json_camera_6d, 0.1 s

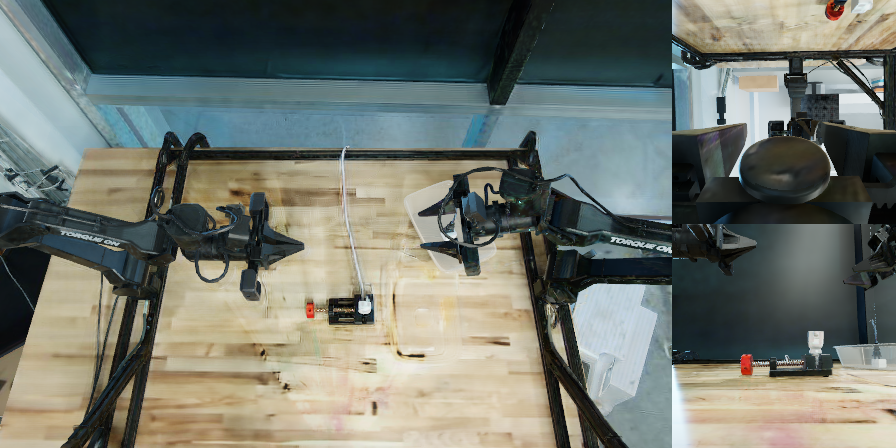R 170 11 850, -94 14 30, -2 89 -45, 63. Camera 999, -2 -43 -90
{"arm": {"position": [0.170, 0.011, 0.850], "rotation": [0.333, 0.429, 0.839, -0.015, 0.893, -0.451], "gripper": 0.063}}

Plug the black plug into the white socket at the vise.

{"arm": {"position": [0.191, 0.006, 0.862], "rotation": [0.393, 0.402, 0.827, 0.010, 0.897, -0.441], "gripper": 0.060}}
